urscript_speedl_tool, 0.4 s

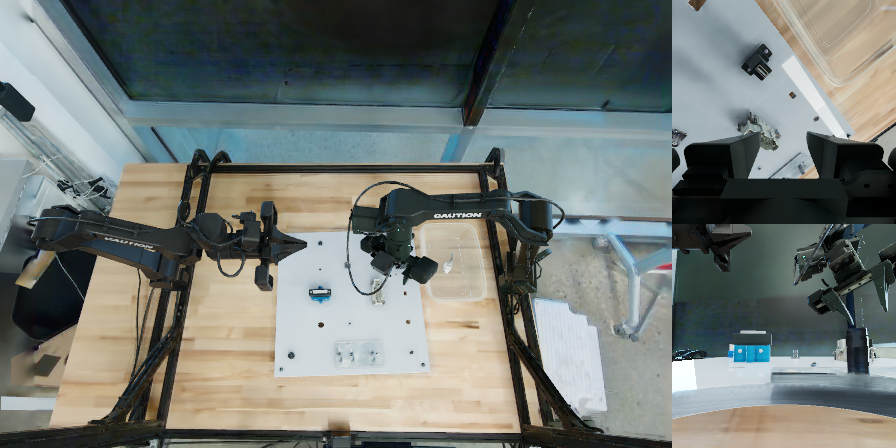R 136 916 284, 4 91 -41, 74 -30 -59, 50. Camera 1027, -1 91 42, 100 2 0

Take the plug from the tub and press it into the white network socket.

speedl(in_tool([0.044, 0.016, -0.023, 0.14, 0.26, 0.65]), a=5)
rq_move(113)
